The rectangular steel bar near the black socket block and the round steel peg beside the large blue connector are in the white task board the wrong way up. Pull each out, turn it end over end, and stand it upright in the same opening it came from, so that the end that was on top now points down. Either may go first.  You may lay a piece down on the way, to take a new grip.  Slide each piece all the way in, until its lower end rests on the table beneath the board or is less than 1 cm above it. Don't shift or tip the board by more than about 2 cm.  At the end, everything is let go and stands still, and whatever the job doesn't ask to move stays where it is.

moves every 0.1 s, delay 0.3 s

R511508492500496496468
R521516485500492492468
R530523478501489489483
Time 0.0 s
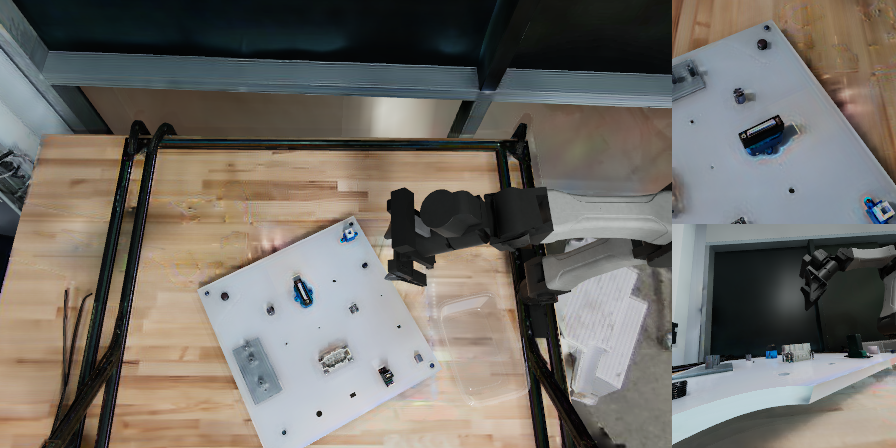C568 R527710320425566502502500600074

R534530475501486488505
R537537475502486485500
R537539476502486484500
R536538476503485484500
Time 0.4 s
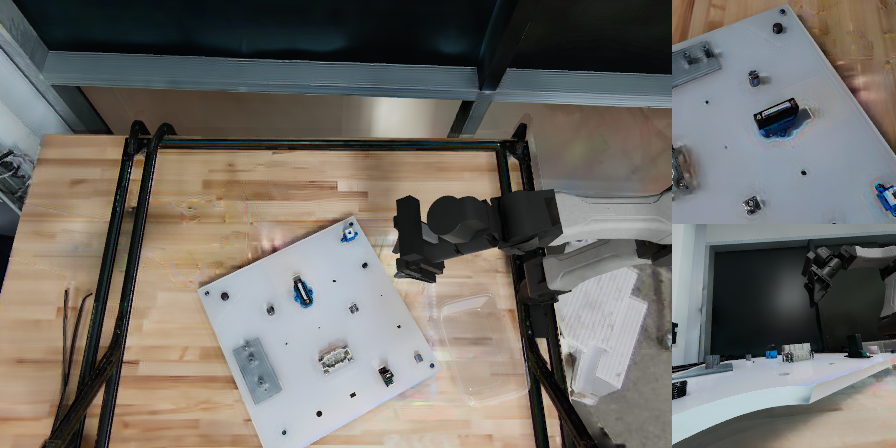C568 R532712315428569498496500600043

R537537476503485485500
R538537477503486485500
R539537477504486485500
R539537478504487485500
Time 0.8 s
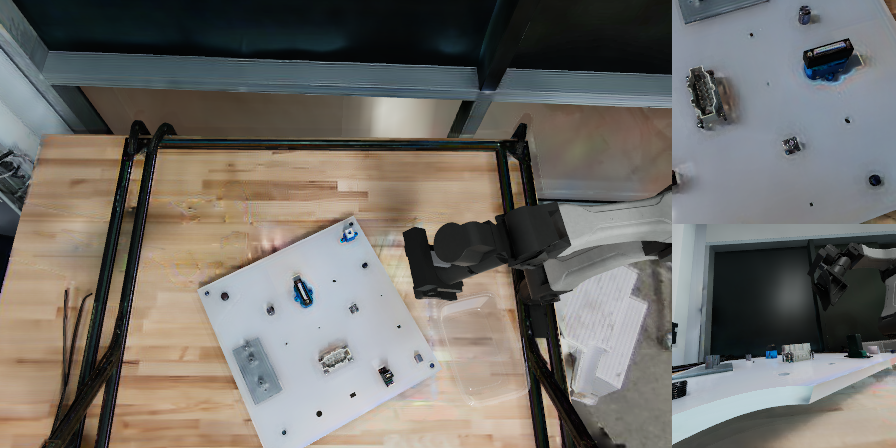C568 R542719307439578490483499598041

R537535481505488486500
R528528489504492489500
R525525492504494490500
R524523494504495490500
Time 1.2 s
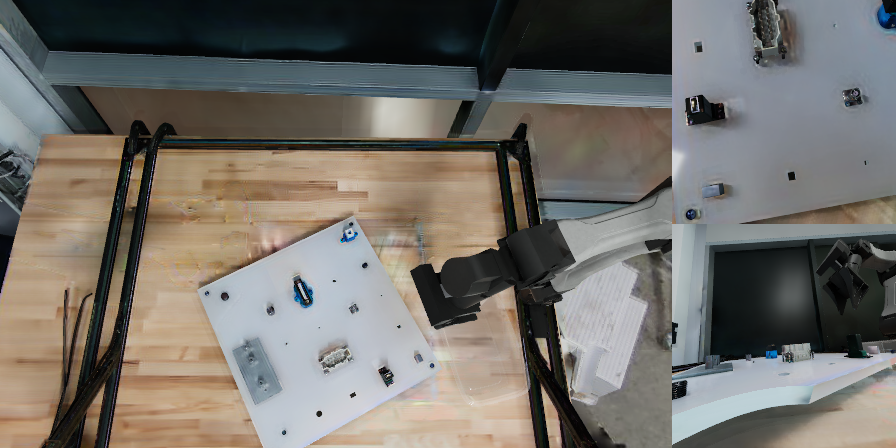C568 R552727299451586483467500594041

R525524494505495490500
R522523496505496491500
R519522498505497492500
R518521500505498492500
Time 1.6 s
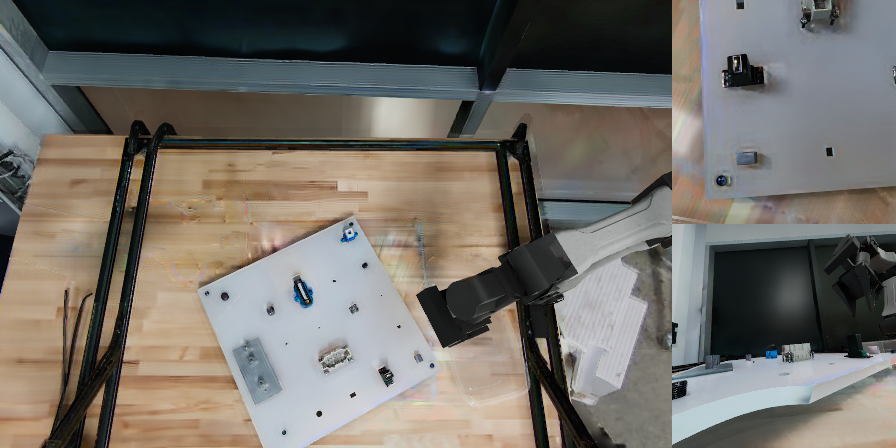C568 R558731294458589481459501591041

R517521501505499492500
R517521501505499492500
R517521502505499492500
R516521502505498492500
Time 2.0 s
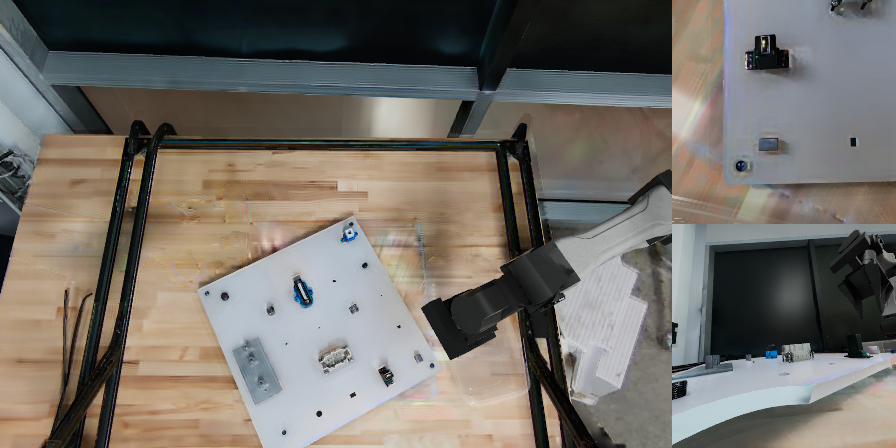C568 R561733292461590480455501589041

R514519504505499492500
R512518505505500493500
R511517505505500493500
R511517505504500493500
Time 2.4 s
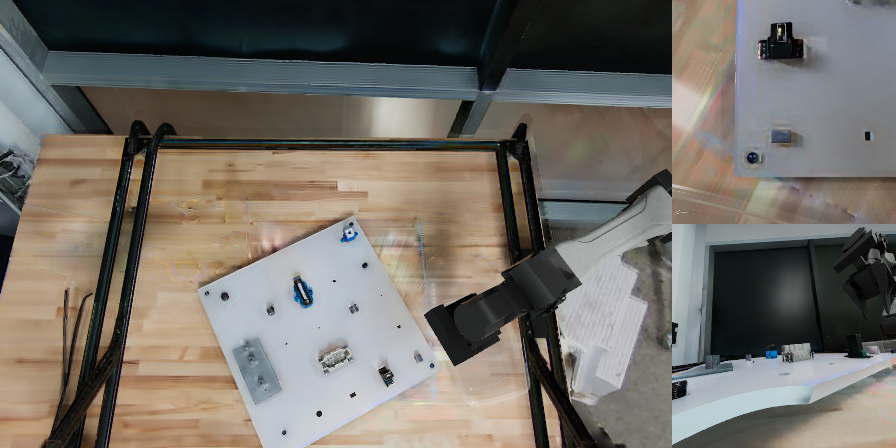C568 R563735290464591480453501588041

R510517505504500493500
R510517505504500493500
R508514504504500495500
R505508502502500497500
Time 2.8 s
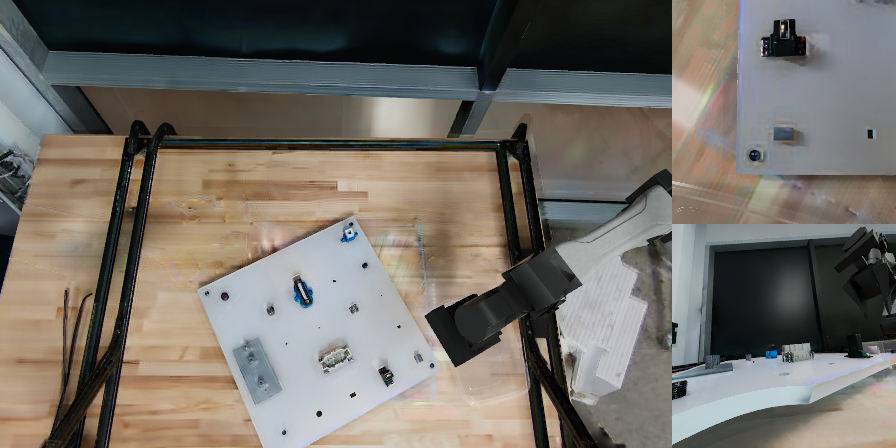C568 R564735290464591480453501588041

R502503501
hold
hold
hold
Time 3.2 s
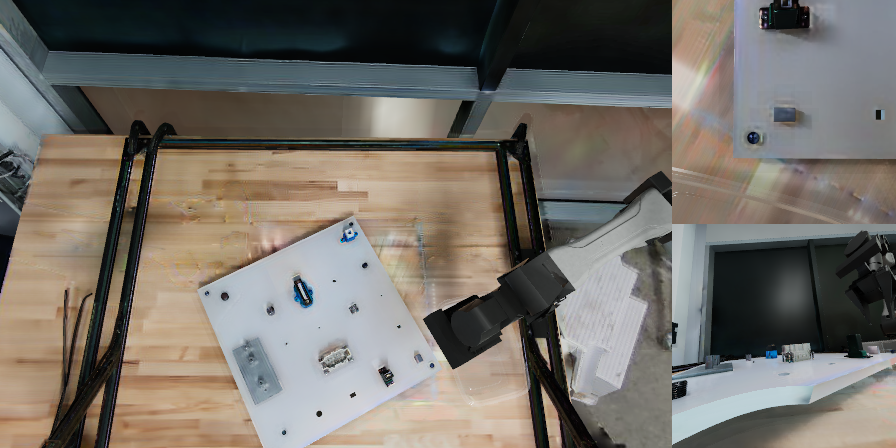C568 R566739291469594483453501588041

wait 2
R488506494497500506494
R476513488494500511494
R470517485492500515500
R472518486492500515500
R476519489493501514500
R480517491493501513500
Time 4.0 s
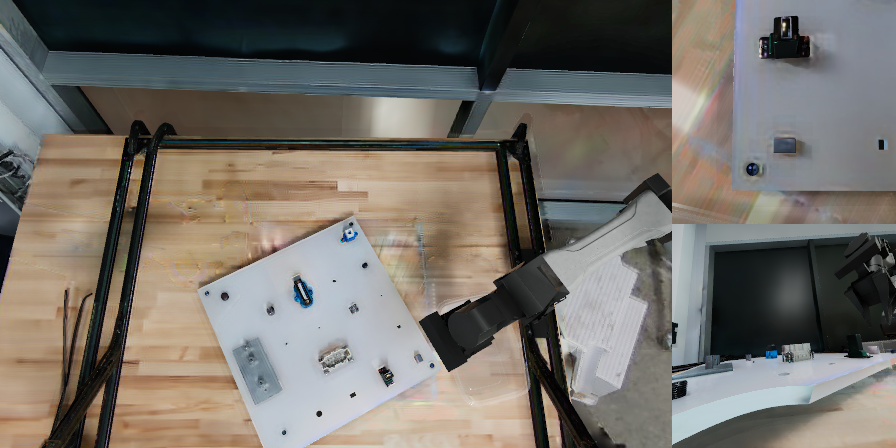C568 R562741289463591480453501588034

R487512495496500509500
R491510497496500508500
R489509496495500509500
R491509497496500508500
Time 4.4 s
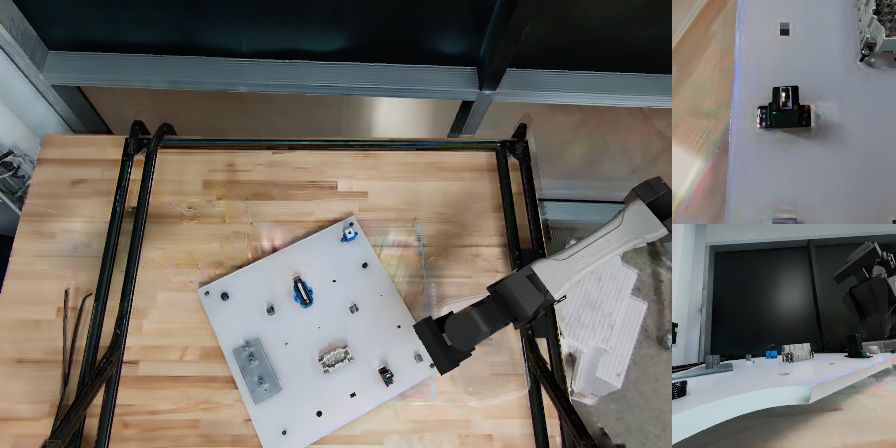C568 R551749283446579471453500588036

R494508498497500507500
R495506498497500507500
R495505499497500507500
R496505499497500506500
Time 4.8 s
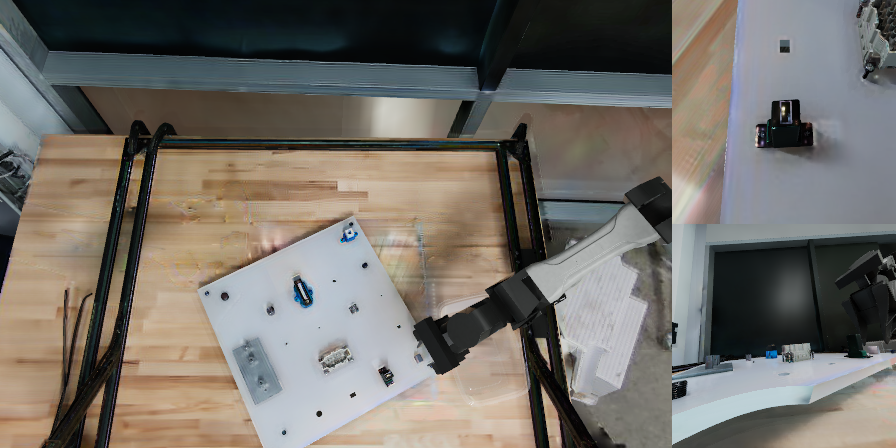C568 R548753281439572467453500588036

R496504498497500507500
R496504498497500507500
R497503498498500505500
R499501499
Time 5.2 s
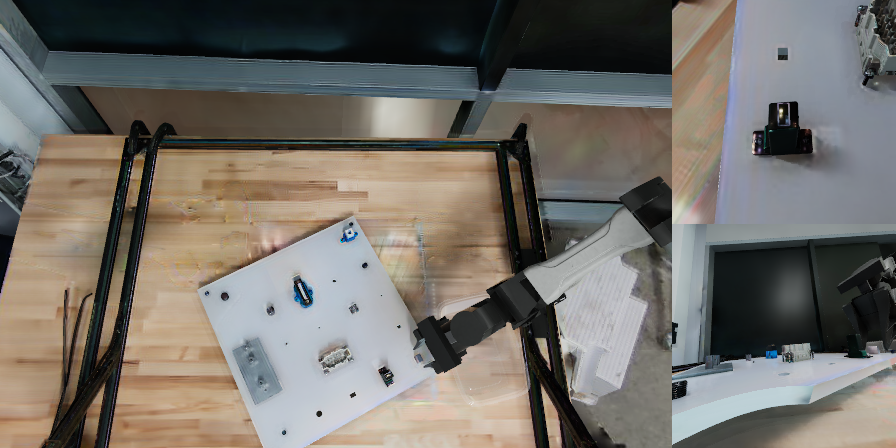C568 R546756281434567465454500589036

R499499498
R499498498
R499498498
R499498498
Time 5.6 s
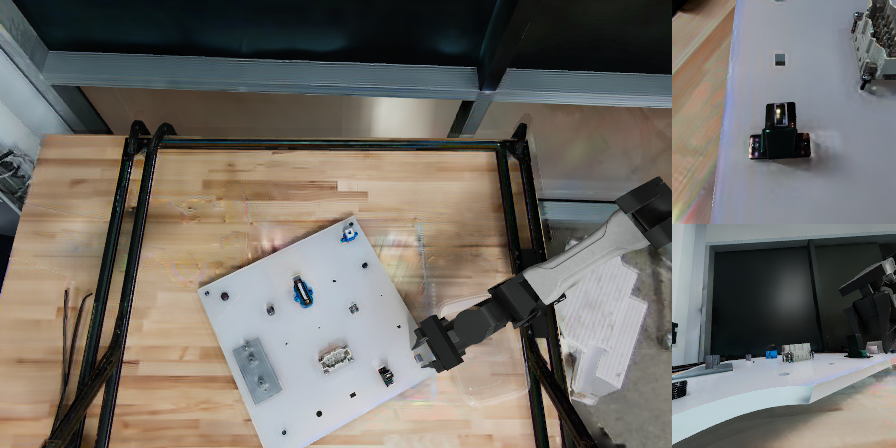C568 R545757281431563464454500589036

R499498499
hold
hold
hold
R499499499500499500464
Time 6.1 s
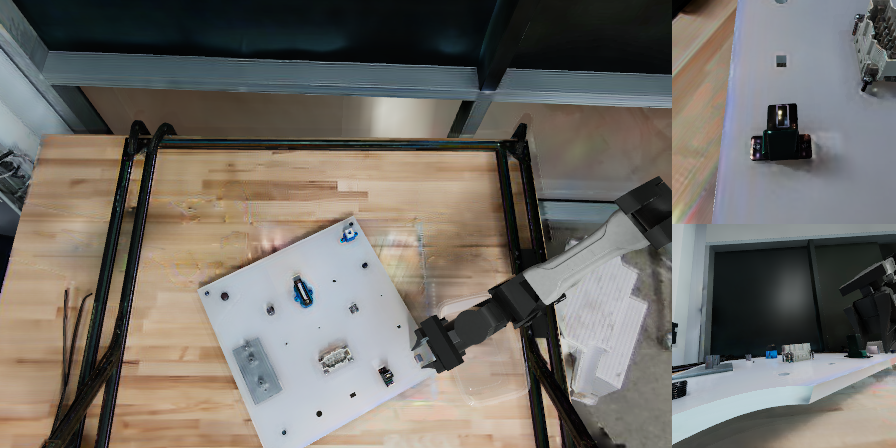C568 R545757281431563464454500589036

R499499499500499500464
R499499499500499500480
R499499500500500500487
R499499500500500500487
R499499500500500500487
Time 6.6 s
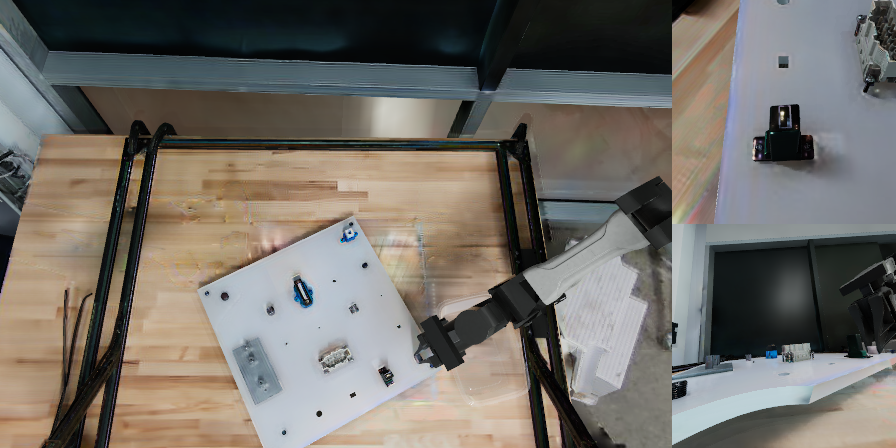C568 R545757280431563464454500589013

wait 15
R498494499499500502490
R498489499497500504490
R497485499497500506490
R497480499496500507490
R499479499496500507490
R500478500495500507490
R501478500496500507490
R502480501496500506490
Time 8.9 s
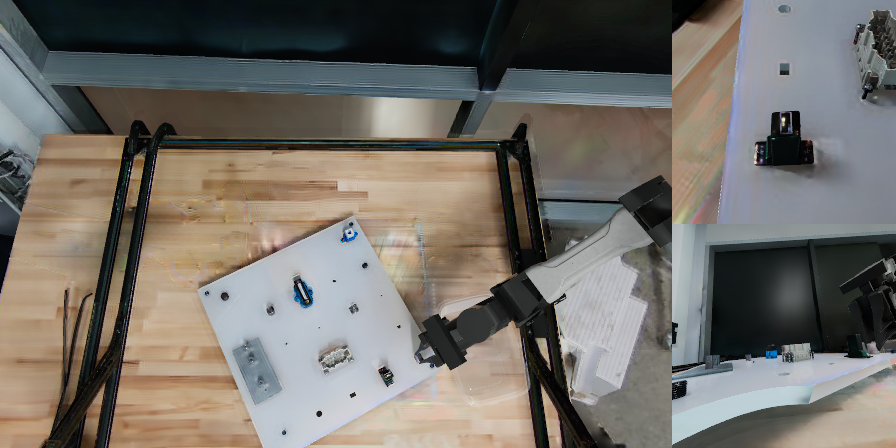C568 R545755280430561463453500588013

R501481501496500506490
R501481501496500506490
R501486500497500505490
R500490500497500504490
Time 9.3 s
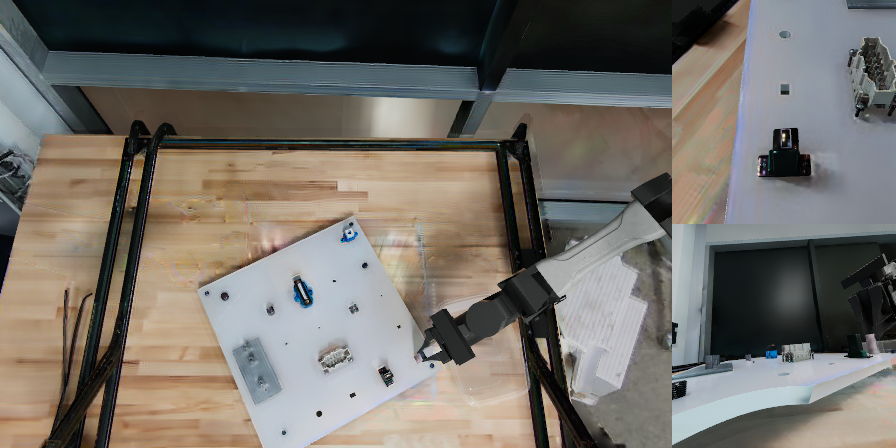C568 R546750280427556461453500588013

R500494500498500502490
R500495500
R500495500
R499494500498500502490
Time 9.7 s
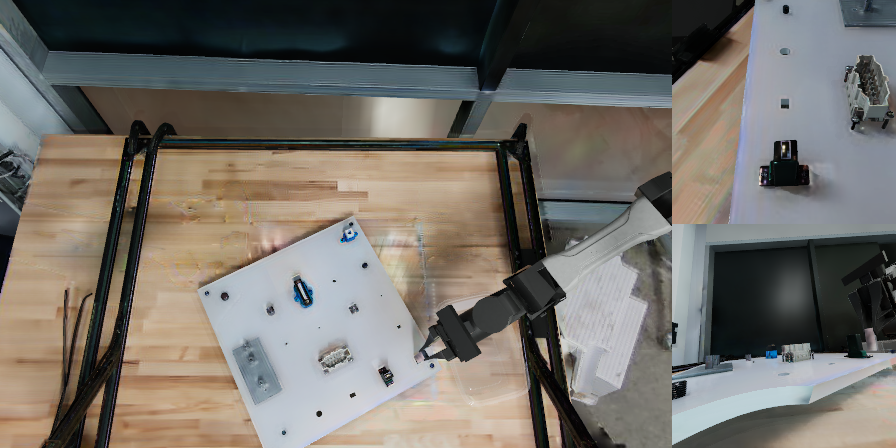C568 R546747280426554460453500588013

R499495500
R500498500
hold
hold
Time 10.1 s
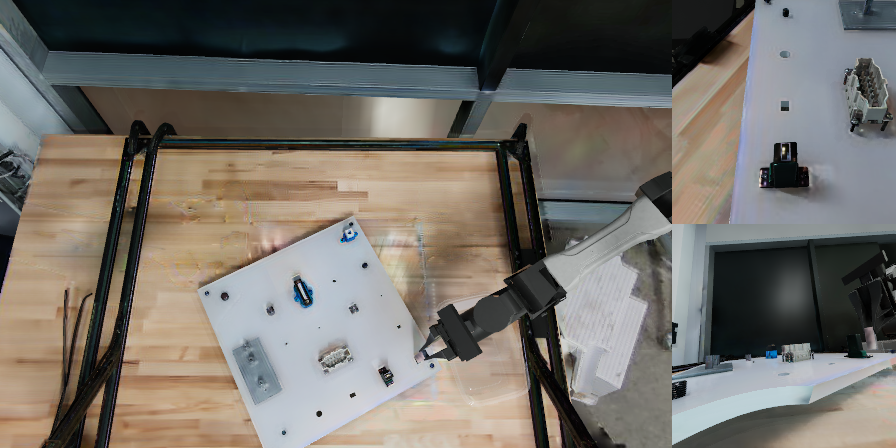C568 R546746280425553460453500588013

hold
hold
hold
R501502501
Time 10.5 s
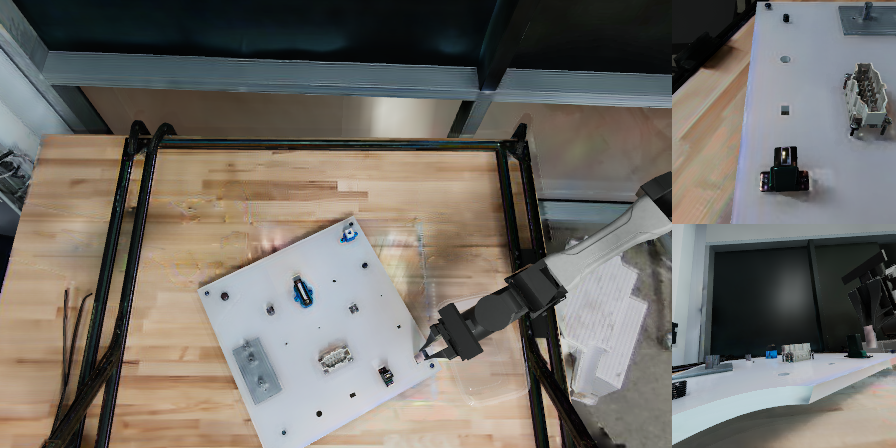C568 R545745280425552460453500588013

R500499501504495495490
R499497501507489490490
R496491498510484488490
R491484493509480490490
R491486492509478491490
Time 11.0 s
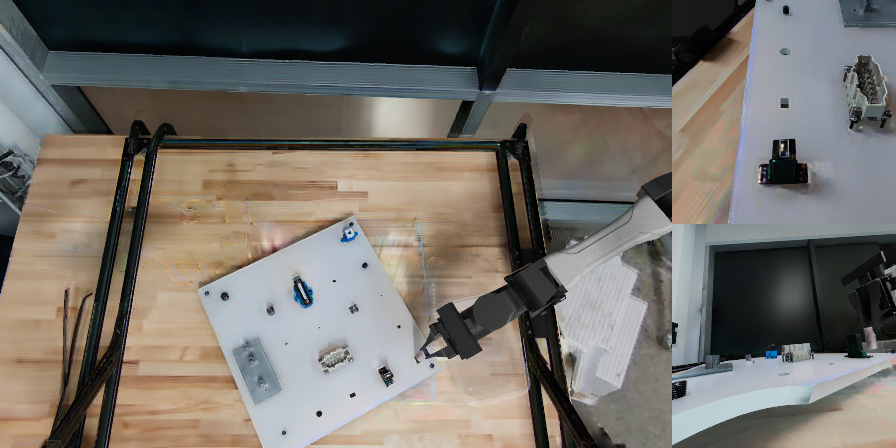C568 R547747282428557460452500588013

R492492493510477490490
R494495494512477490490
R493496494512477491490
R491495496513478492490
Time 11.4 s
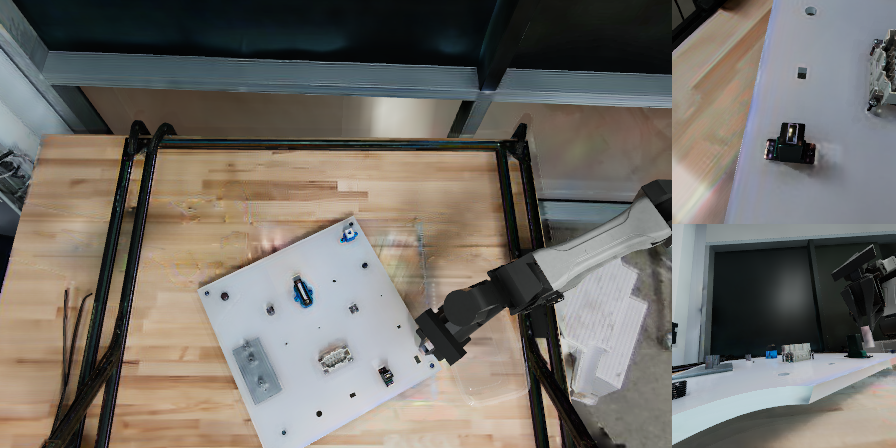C568 R547745283443571457441501581013

R489496497514479493490
R489497498515479494490
R490498498515479494490
R490499499517479495490
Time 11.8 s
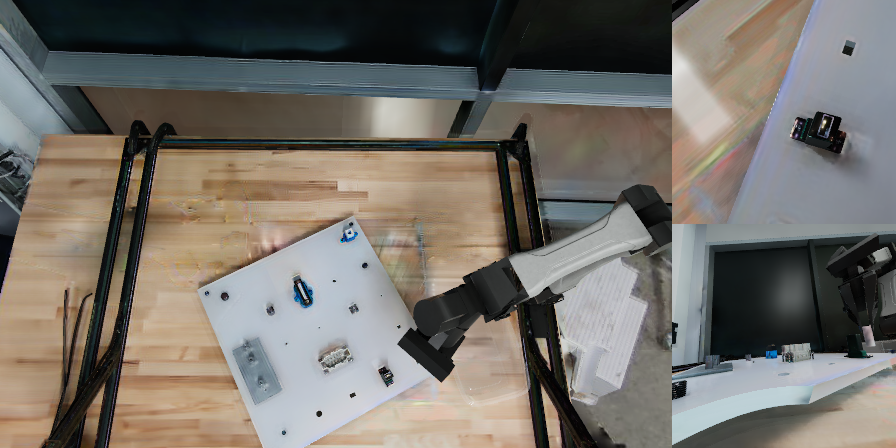C568 R547745283468585459424503565013

R490500499518478495490
R489501500519478497490
R488502502519479497490
R489502503520479498490
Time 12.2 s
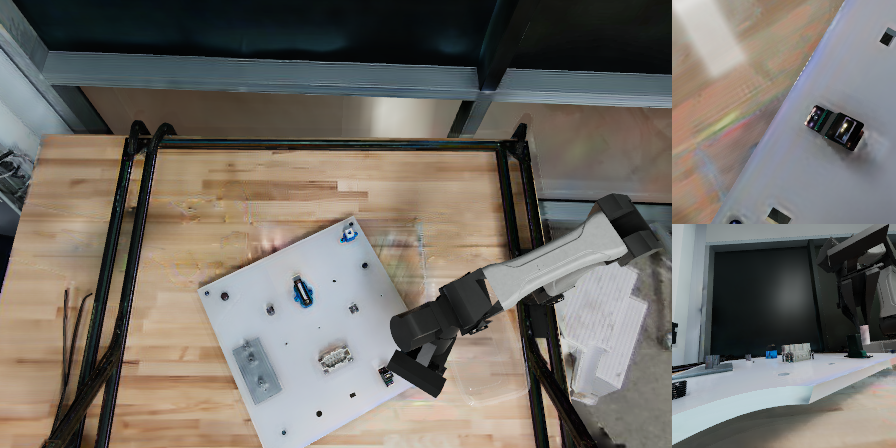C568 R546744284486594467413504549013

R489502503521479498490
R489502503522479499490
R489502503522479500490
R489501505523479501490
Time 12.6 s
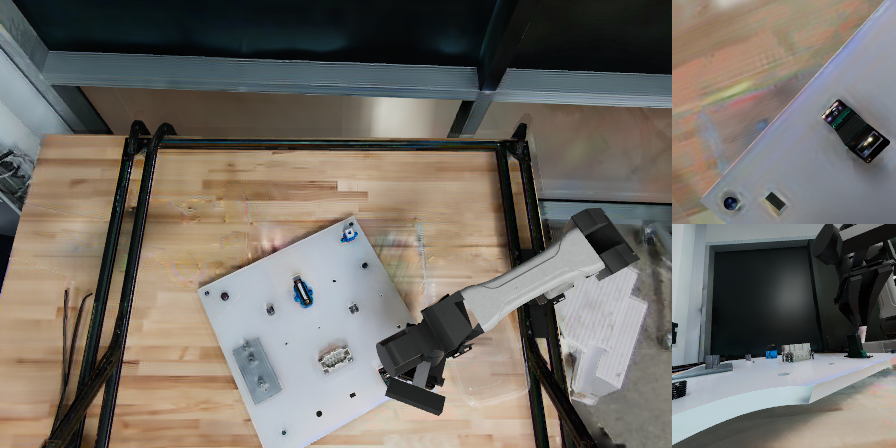C568 R545744285499599483405504531013

R489501505523479502490
R488501505524479503490
R488501505524479503490
R488503505524480504490
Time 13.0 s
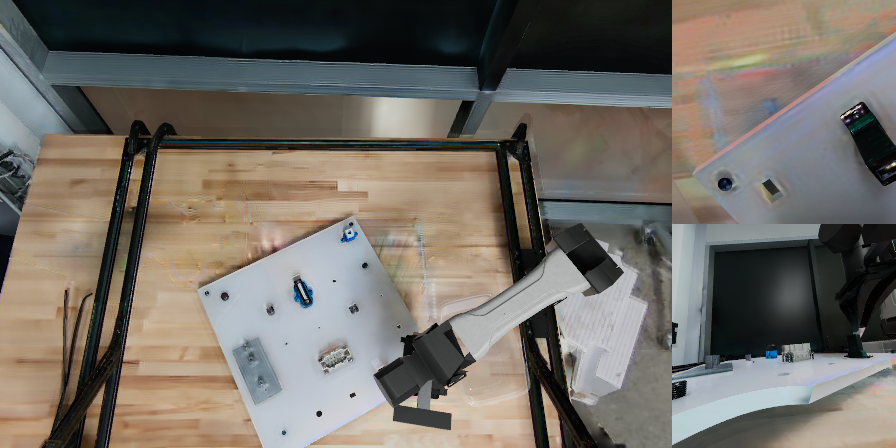C568 R543744285503600502401503512013

R488505505524480504490
R490511504523480505490
R492515505522481505490
R496516506519485503490
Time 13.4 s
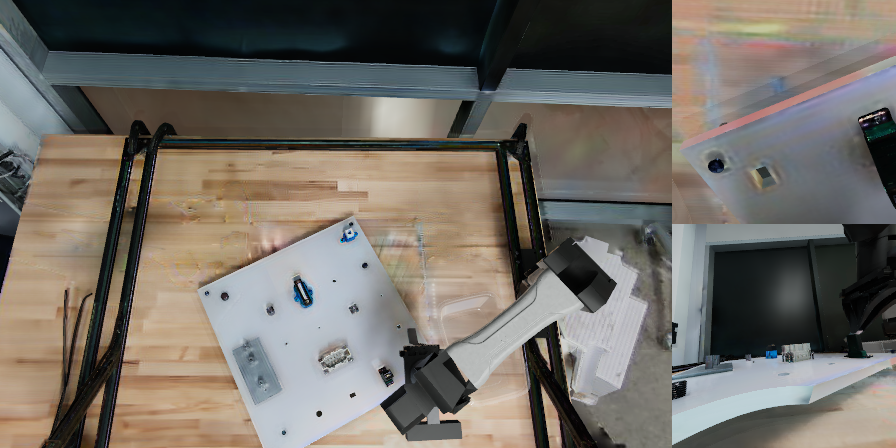C568 R541744286499597523400501493013

R498516508517489501490
R498515506513491501490
R499514505511492501490
R501514504511493500490
